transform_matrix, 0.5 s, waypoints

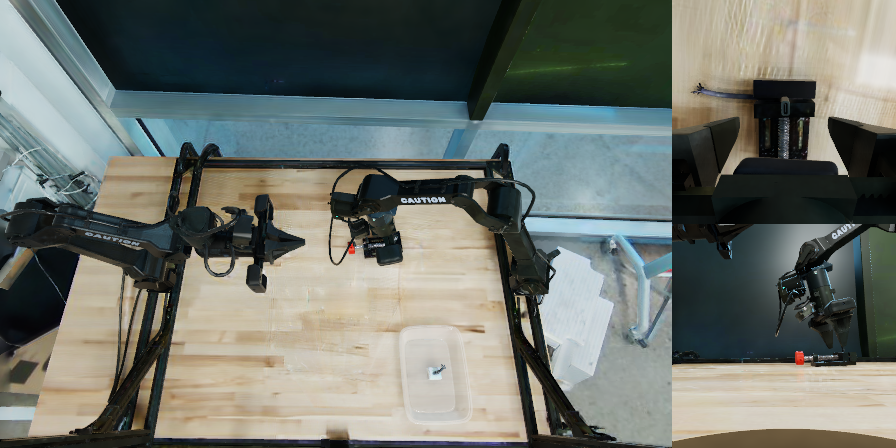R 337 -114 59, -24 -1 -97, -11 99 2, 79. Camera 474 297 1031, 0 -42 -91, -100 0 0
matrix: -0.963 -0.112 -0.244 0.337 -0.114 0.994 -0.007 -0.114 0.243 0.021 -0.970 0.059; gripper: 0.079

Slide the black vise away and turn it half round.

matrix: -0.959 -0.110 -0.262 0.331 -0.113 0.994 -0.006 -0.114 0.261 0.024 -0.965 0.027; gripper: 0.080
